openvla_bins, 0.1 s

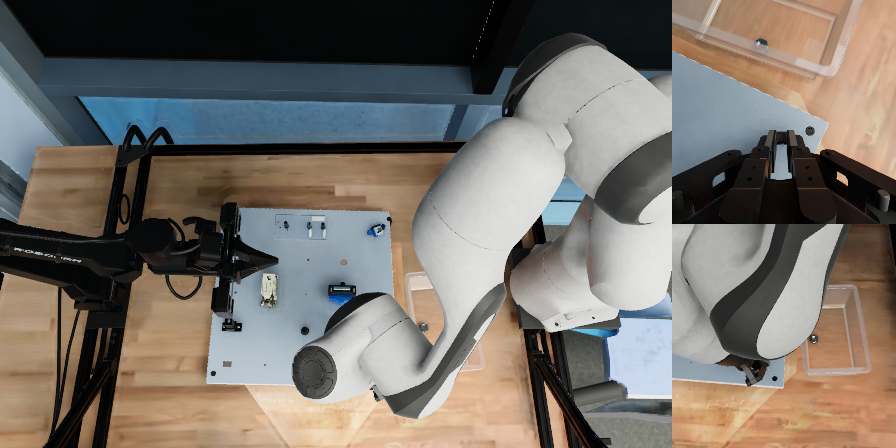R 78 267 976, 33 22 92, 44 83 -35, 10. Camera 1080, 1 -39 -92

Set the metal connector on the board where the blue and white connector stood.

127 129 130 128 128 128 0
